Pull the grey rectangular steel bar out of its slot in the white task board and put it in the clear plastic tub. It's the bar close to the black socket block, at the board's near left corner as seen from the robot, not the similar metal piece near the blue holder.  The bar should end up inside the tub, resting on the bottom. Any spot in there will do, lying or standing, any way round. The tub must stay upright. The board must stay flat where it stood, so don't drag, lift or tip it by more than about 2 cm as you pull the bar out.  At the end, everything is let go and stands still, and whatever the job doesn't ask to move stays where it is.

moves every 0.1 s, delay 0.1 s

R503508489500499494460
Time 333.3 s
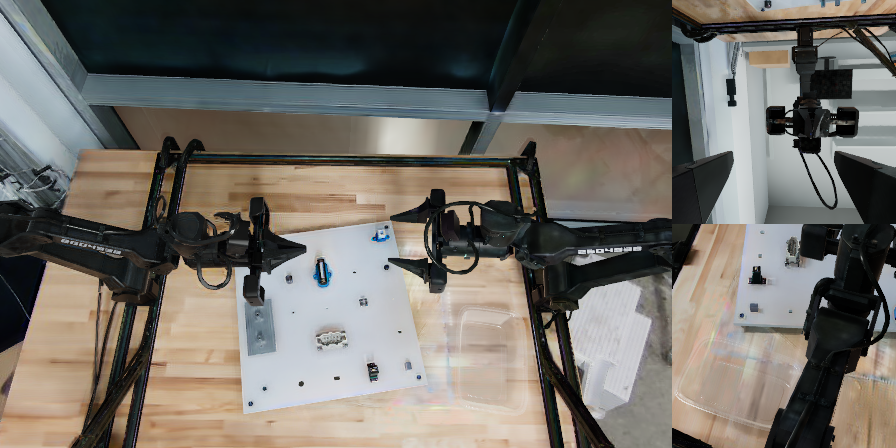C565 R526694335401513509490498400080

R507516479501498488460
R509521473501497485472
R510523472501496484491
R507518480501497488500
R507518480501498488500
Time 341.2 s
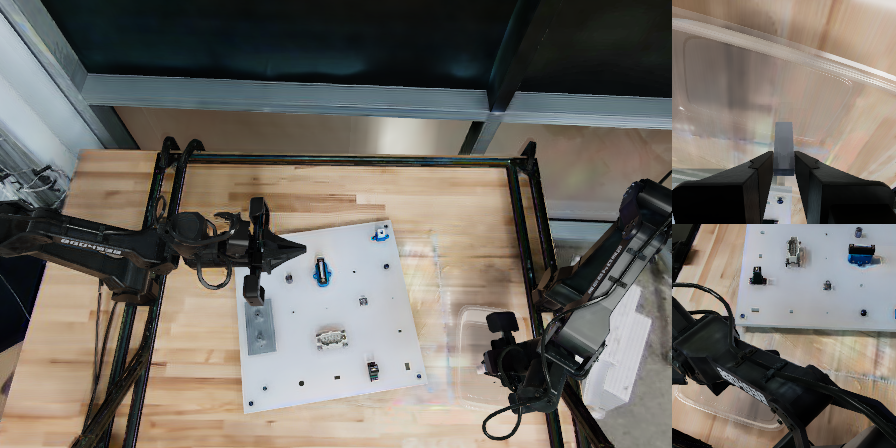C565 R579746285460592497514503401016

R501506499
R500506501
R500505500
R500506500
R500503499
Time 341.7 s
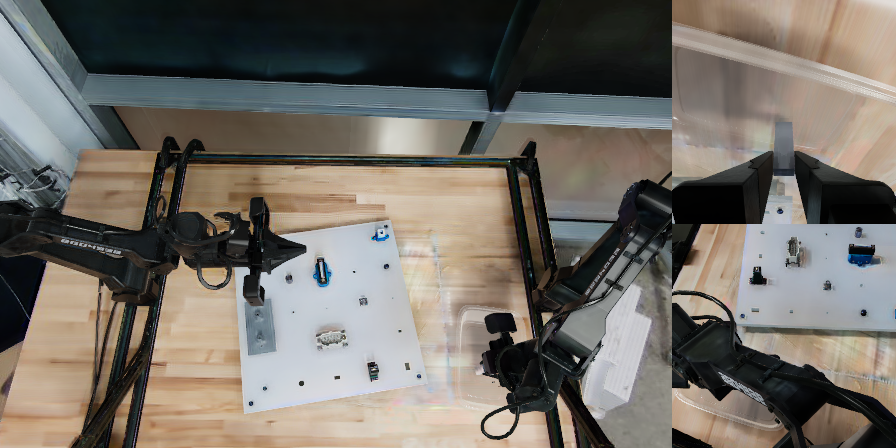C565 R579749285460592496514502401016

hold
hold
hold
R500499500500499500521
R500499500501499500521
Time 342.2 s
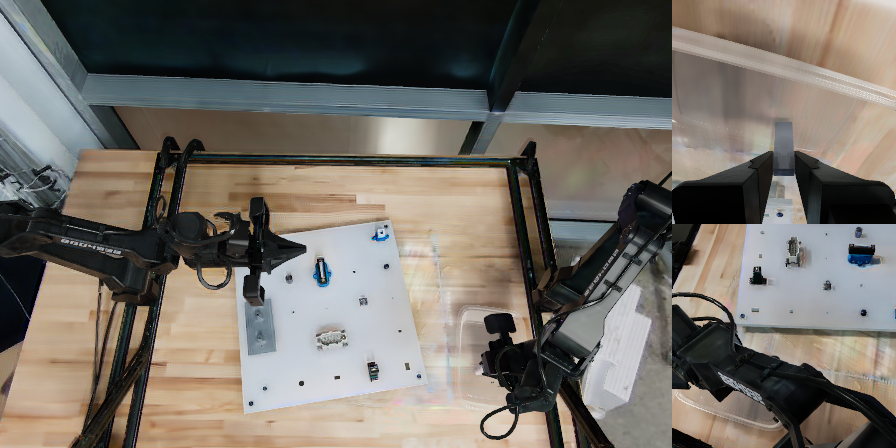C565 R579750285460592496514502401017

R500490499501500500517
R500480500
R500468500
R500463501
R500460501
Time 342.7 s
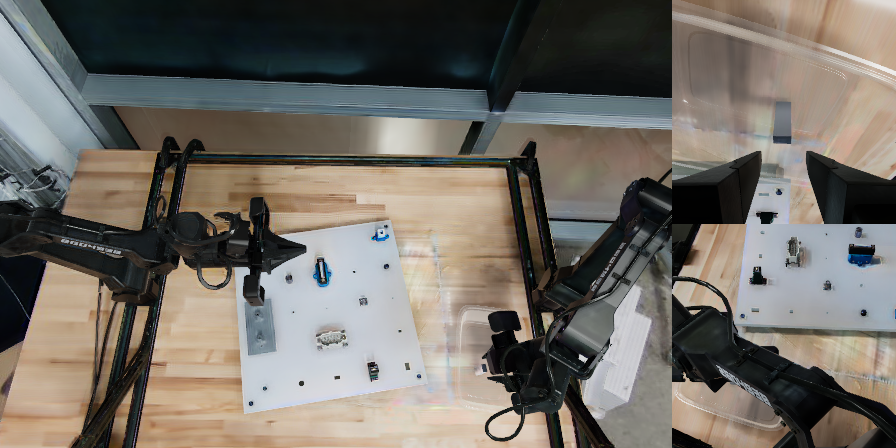C565 R579743285460592497515503401035

R500460501
R501476500
R501492500
hold
hold
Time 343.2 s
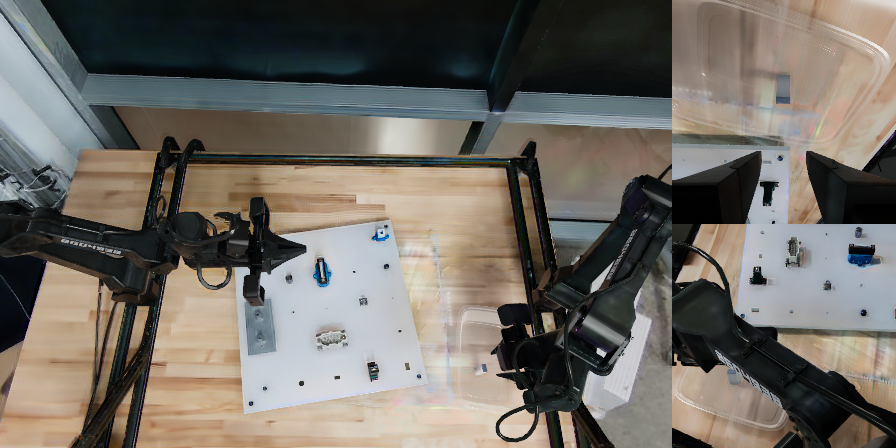C565 R579729284460592497515503401035

hold
hold
hold
hold
hold
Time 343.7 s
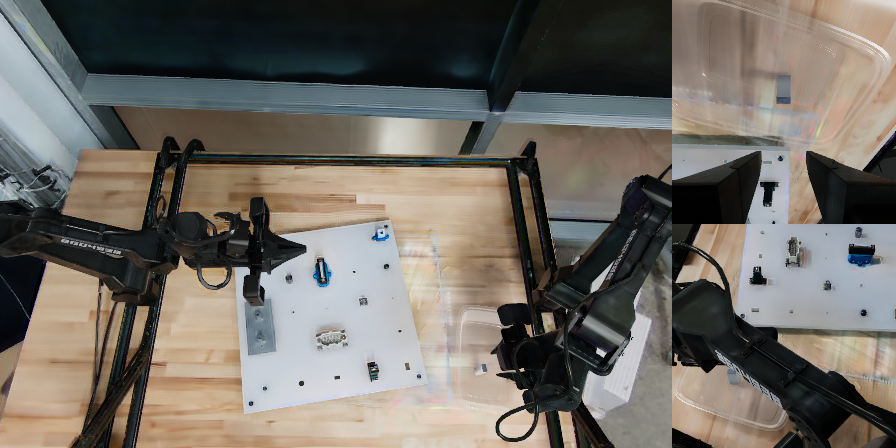C565 R579729284460592497515503401035

hold
hold
hold
hold
hold
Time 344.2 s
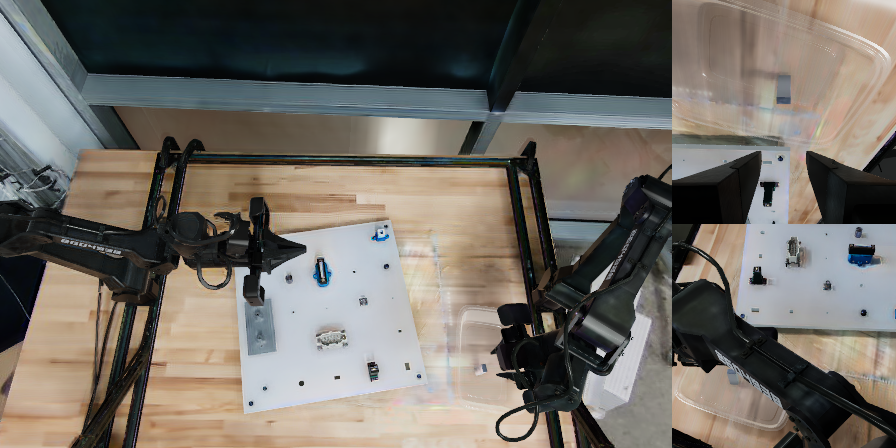C565 R579729284460592497515503401035

hold
hold
hold
hold
hold
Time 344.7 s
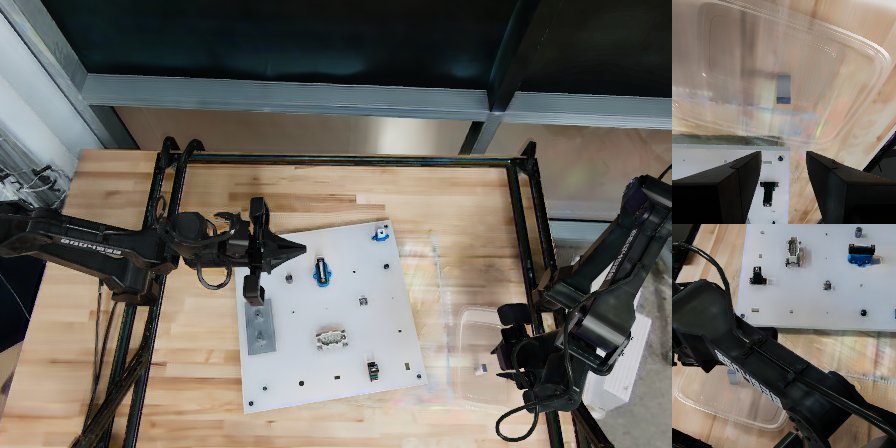C565 R579729284460592497515503401035

done
